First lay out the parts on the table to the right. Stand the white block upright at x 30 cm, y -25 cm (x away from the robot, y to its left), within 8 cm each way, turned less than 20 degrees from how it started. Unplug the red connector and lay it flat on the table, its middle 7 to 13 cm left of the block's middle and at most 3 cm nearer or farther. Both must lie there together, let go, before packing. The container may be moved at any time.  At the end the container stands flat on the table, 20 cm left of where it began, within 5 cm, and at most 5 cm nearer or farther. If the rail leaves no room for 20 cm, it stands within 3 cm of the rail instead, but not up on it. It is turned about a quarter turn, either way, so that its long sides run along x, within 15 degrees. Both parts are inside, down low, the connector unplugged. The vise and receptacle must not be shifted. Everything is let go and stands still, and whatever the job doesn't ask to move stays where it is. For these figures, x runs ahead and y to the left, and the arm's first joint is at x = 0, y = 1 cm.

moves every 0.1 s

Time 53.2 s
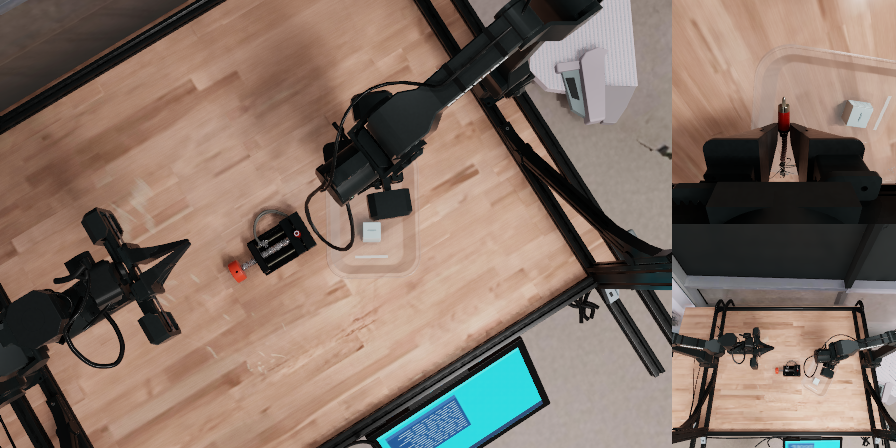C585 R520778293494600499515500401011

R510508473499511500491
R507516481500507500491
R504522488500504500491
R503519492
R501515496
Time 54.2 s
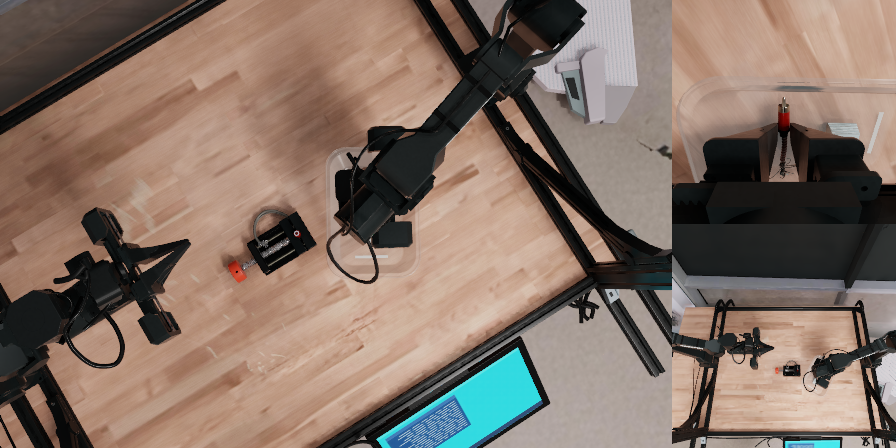C585 R523791285493600499505500400011

R500506500
R500506500
R500506499
R500506500
R500506500
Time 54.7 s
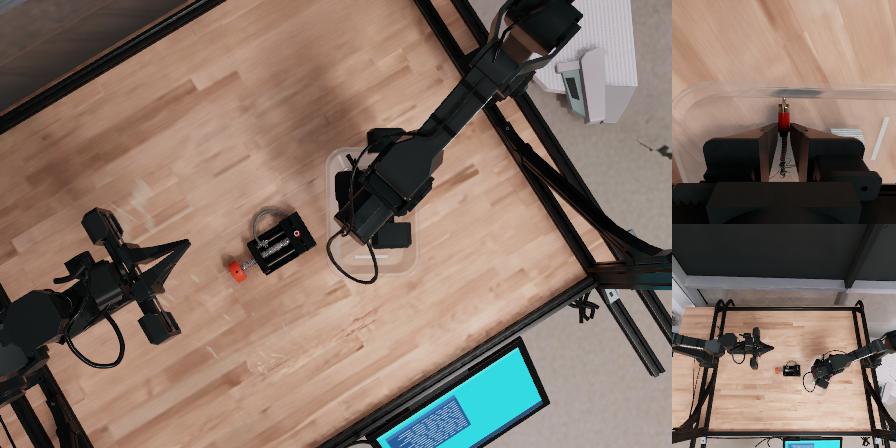C585 R523794285493600499505500400011

R500504500
hold
hold
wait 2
R501500500500501500517
R500500500500501500517
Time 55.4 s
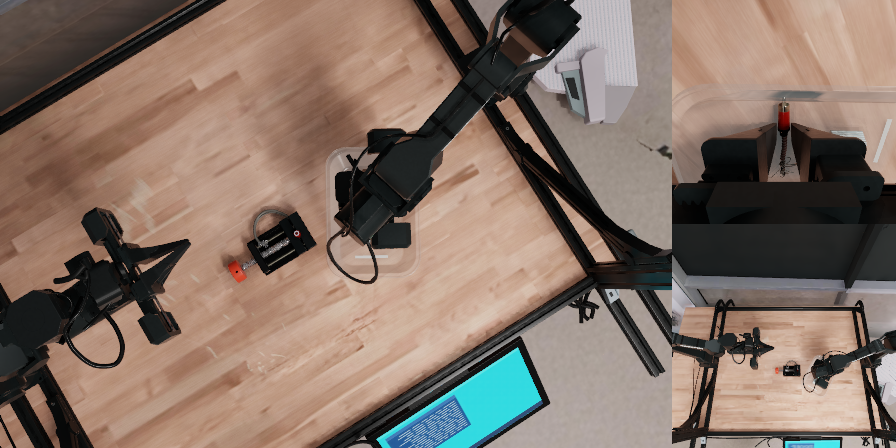C585 R523795285493600500504500400019

R500500500500500500514
hold
hold
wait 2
R500488500
R500475500
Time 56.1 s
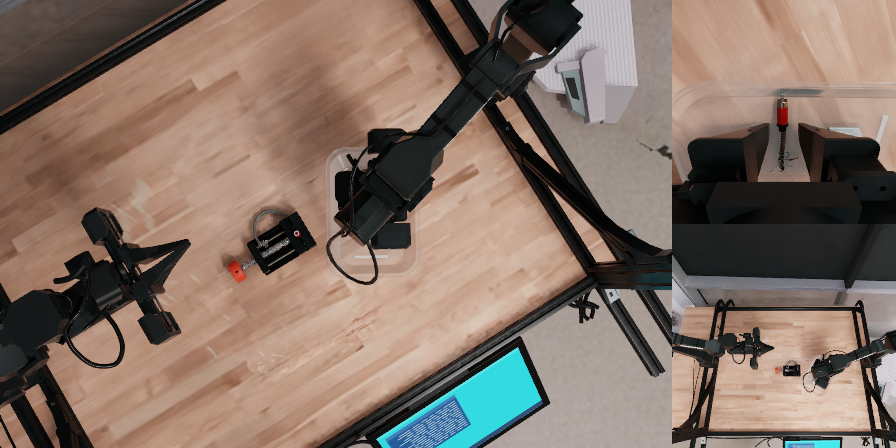C585 R523792285493600499504500400026

R498459505497500500500
R497450510494500499500
R494466521488500498505
R493486527485500497505
R494498523488499497500
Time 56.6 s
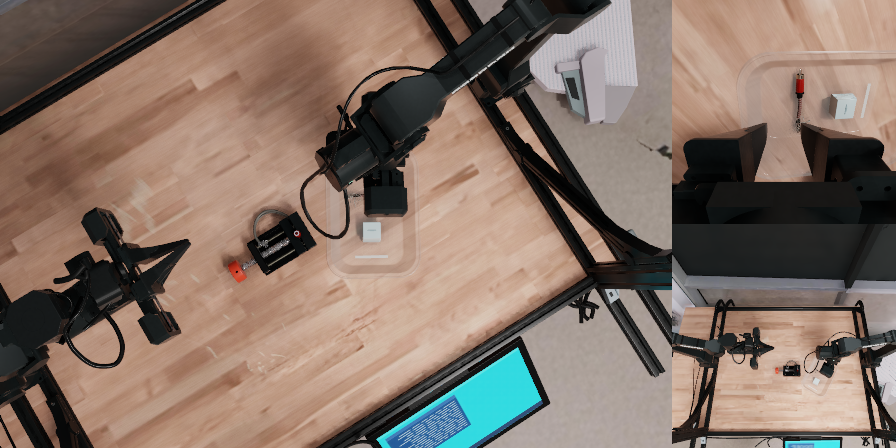C585 R521777294497599484503484401031

R495498517490499498500
R496499515491499498500
R497501514492500498500
R497500511493499499500
R498500509495499499500
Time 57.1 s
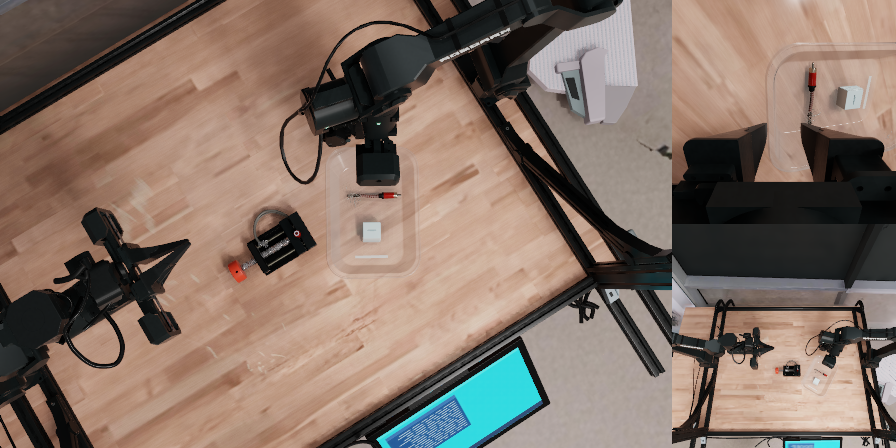C585 R519777300500596471503471404031

R498500506496500499500
R499500505497500499505
R499501505497500499505
R499501505497499500500
R499501505497499500500
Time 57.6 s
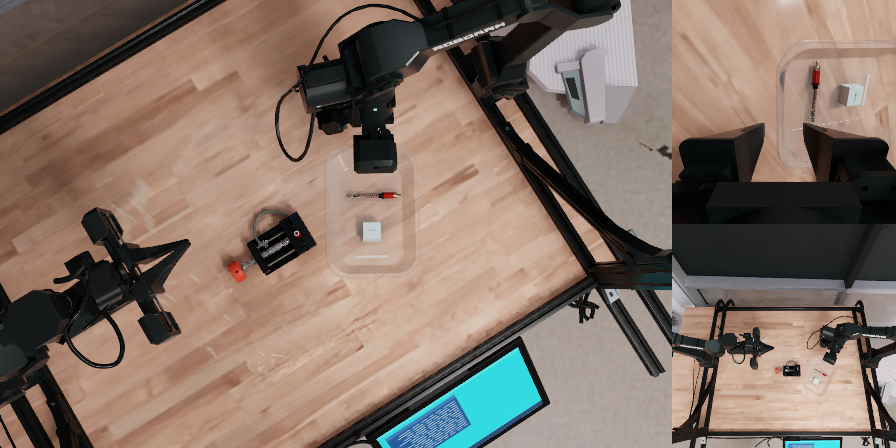C585 R518777303501594465503465406035

R499500506497500499500
R499500504
hold
hold
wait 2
R499507497
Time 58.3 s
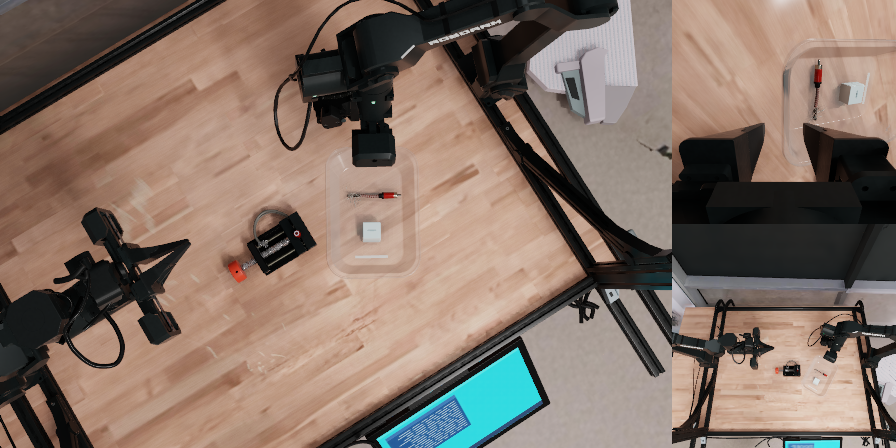C585 R517777305502593463503463407035

R500515494
R500521491
R501522491
R501514495
R500511497
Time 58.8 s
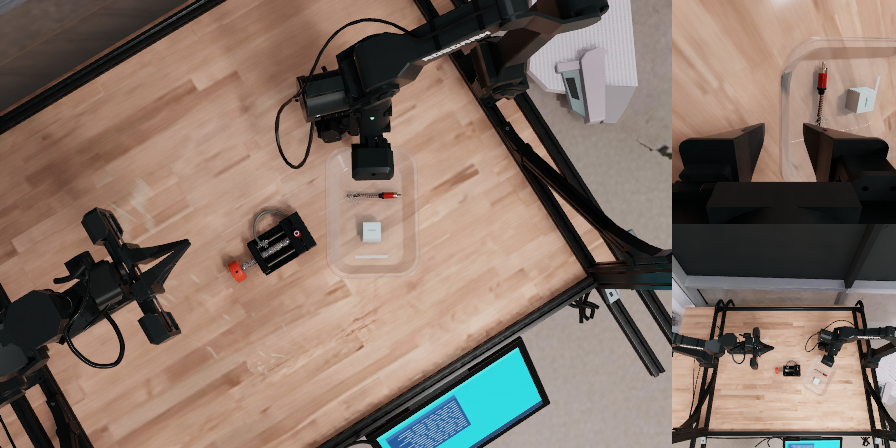C585 R517785301502593463503462407035

R500512496
R500509497
R500503499500500500465
R501501501500500500465
R500500500500500500479
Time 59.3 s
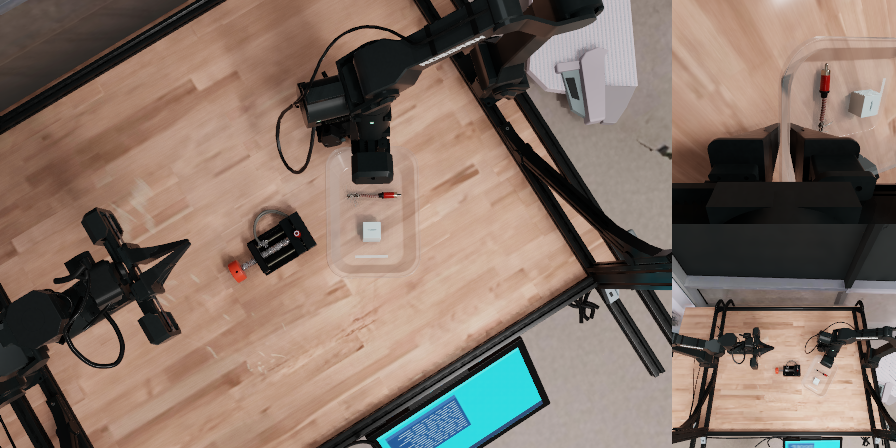C585 R518788300502593463503463407006

hold
R501500500500500500495
R500500500500500500495
R500493500
R500486501
R500484500
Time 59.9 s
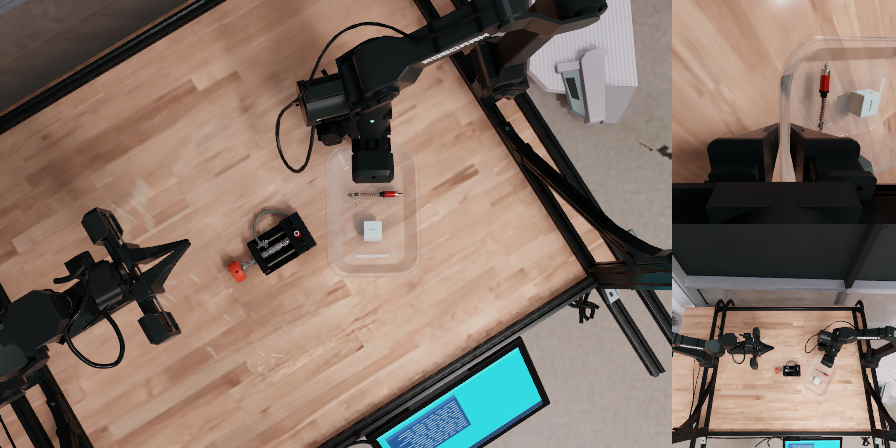C585 R518785300502593463503463407006

R500486500
R500492500
R500498500
hold
hold
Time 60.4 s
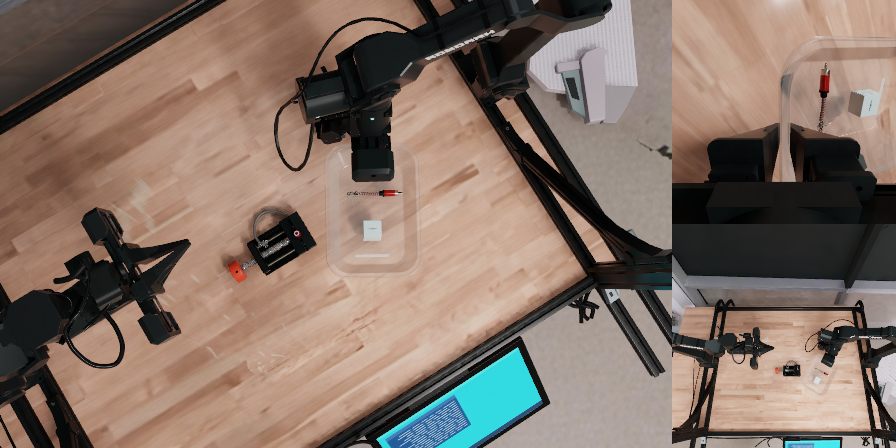C585 R517782300502593463503463407006

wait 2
R507499495500503500495
R513499489500507500495
R520499481500513500495
R524499477500516500495
R518499483500511500495
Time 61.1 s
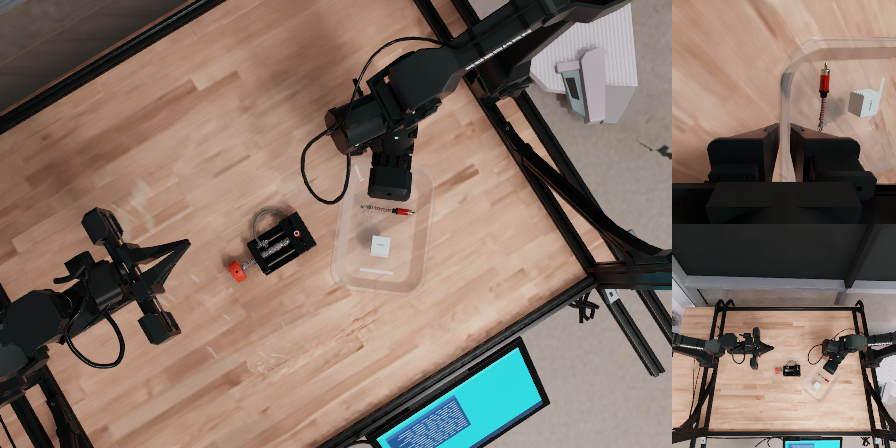C585 R526782293496593463487463408006

R517499483500511500495
R521499479500514501495
R520499480499513500495
R519499480499512500495
R521499476500513500495
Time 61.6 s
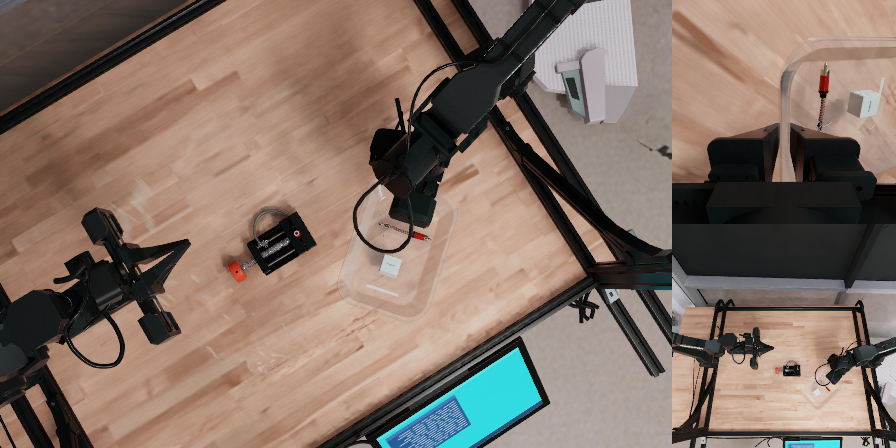C585 R536782283489593465470463412006

R519499478500513501495
R518499478500513501495
R520499475499514500495
R518499477499513500495
R517499476499513500495
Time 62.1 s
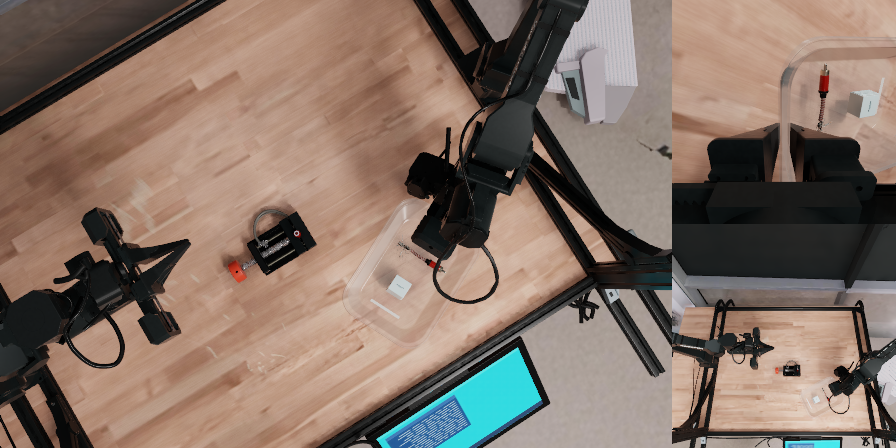C585 R546782272480593469450463421006

R519499473500513500495
R518498475499512500495
R516500475499513500495
R517502472500514500495
R516501474500513500495
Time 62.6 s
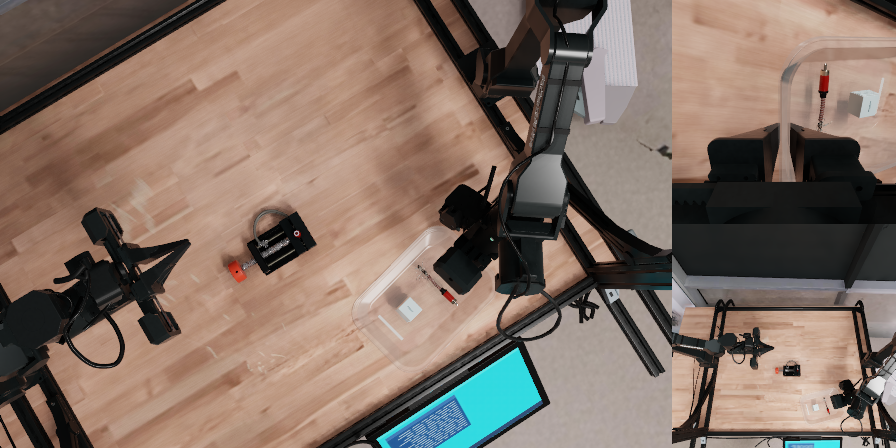C585 R555782258474593474433463435006

R514502478500510500495
R511503481500508501495
R509504484500507501495
R507503487499506500495
R506503490499505500495
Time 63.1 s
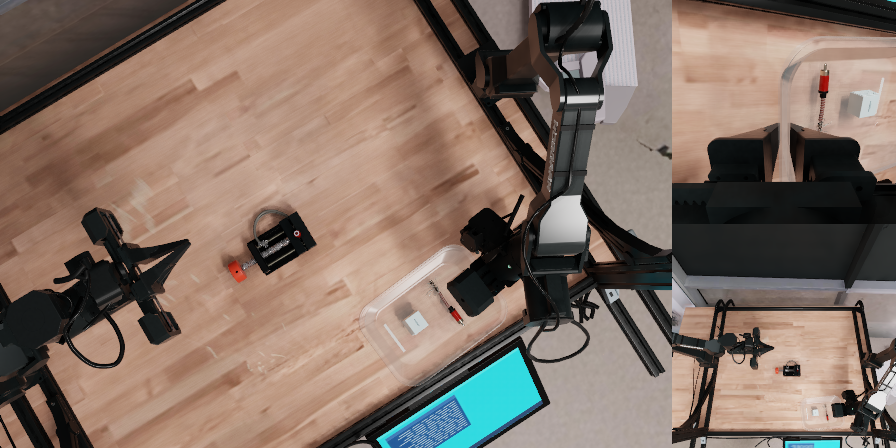C585 R561785251470593478426463444006

R503501494500503500495
R502502496500502500495
R501504496
R502506497500502500495
R501504496
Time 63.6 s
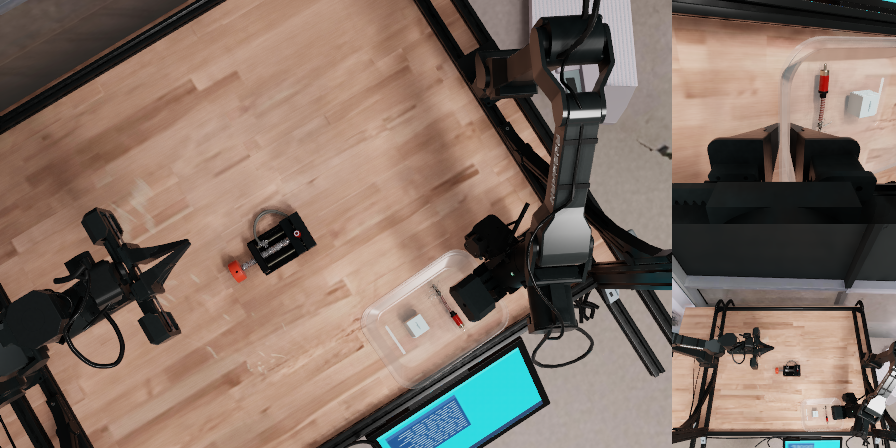C585 R562786249470593479424463446006

R501504496
R501505497500501500495
R501503498
hold
hold
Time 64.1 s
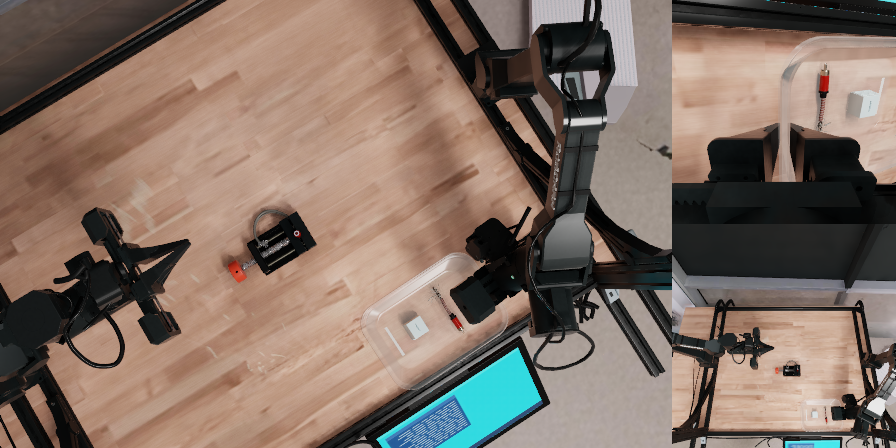C585 R562788248469593479423463448006

hold
hold
R500500500500500500530
R500500500500500500530
R500500500500500500523
R500499500500500500505
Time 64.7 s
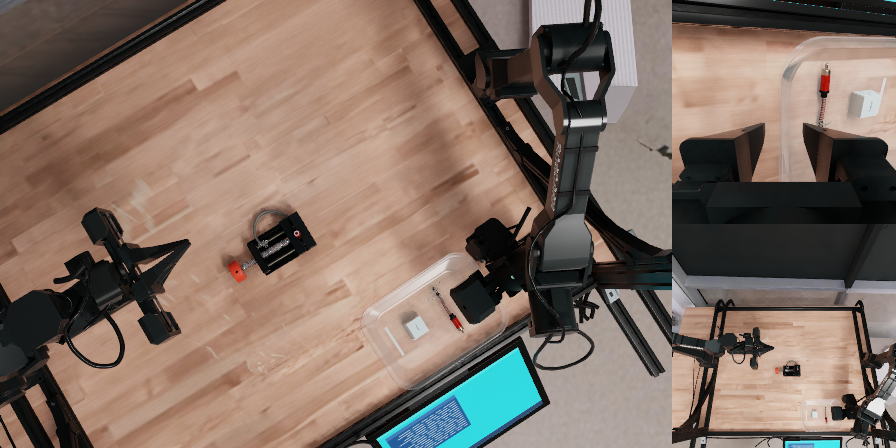C585 R562788248469593480423463448035

hold
hold
hold
R504488502
R507477505
R507462509
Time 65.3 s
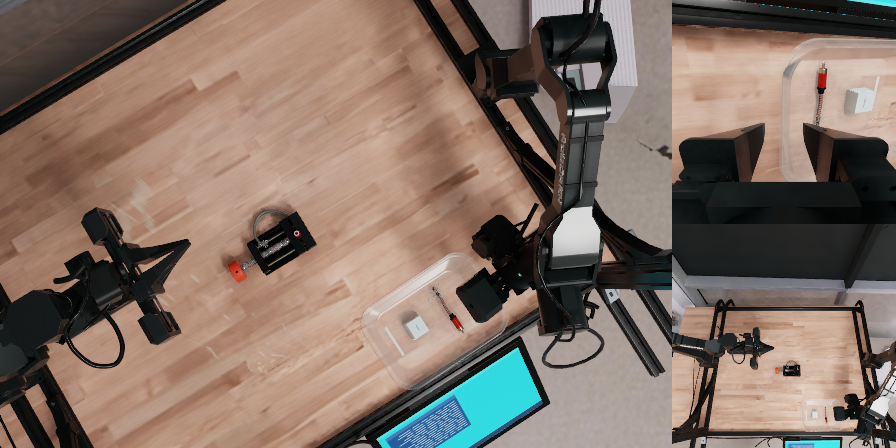C585 R564782249470593480423463447035

R504453512
R500460510
R498472508
R498487504
R499496501
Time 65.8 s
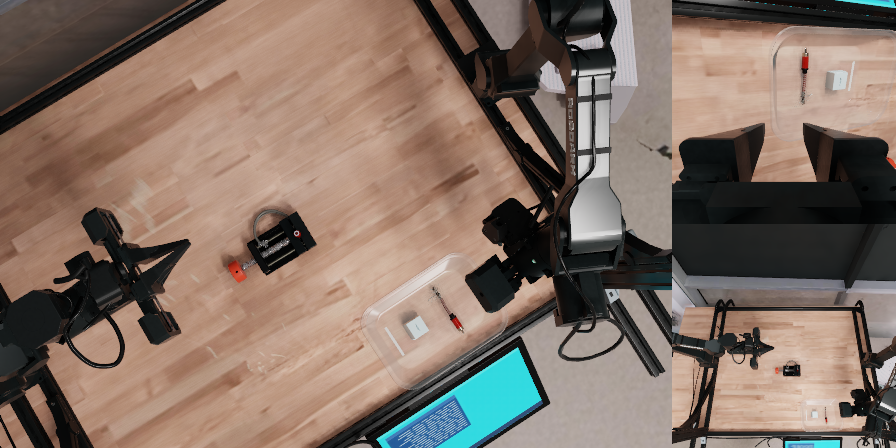C585 R564768253469593480423463448035

hold
hold
hold
hold
hold
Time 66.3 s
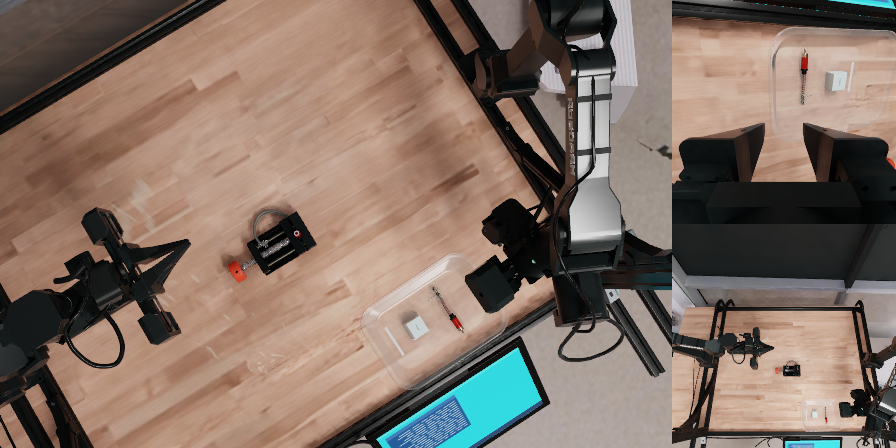C585 R564768253469593480423463448035

hold
hold
hold
hold
hold
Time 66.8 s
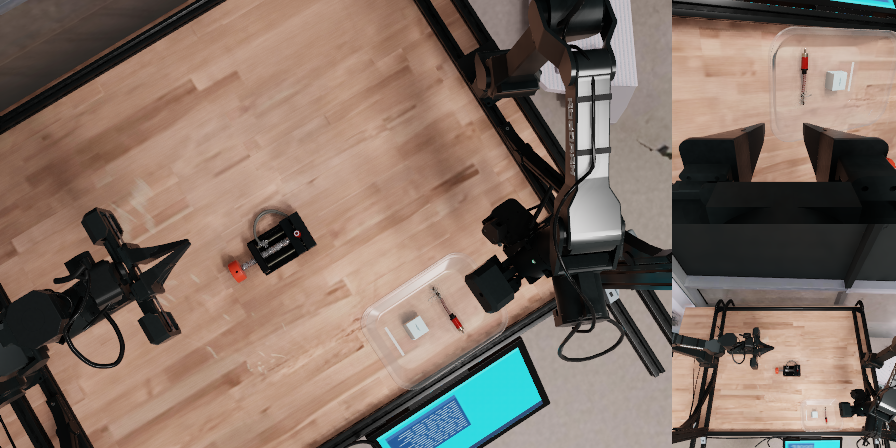C585 R564768253469593480423463448035

hold
hold
hold
hold
hold
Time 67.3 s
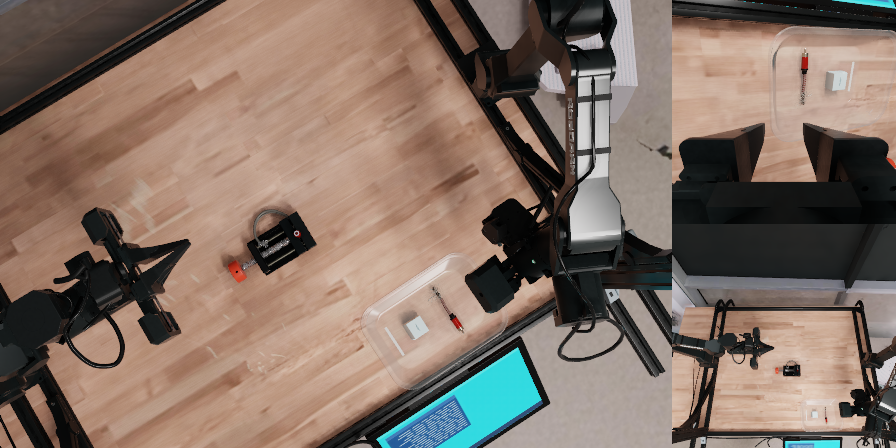C585 R564768253469593480423463448035

done
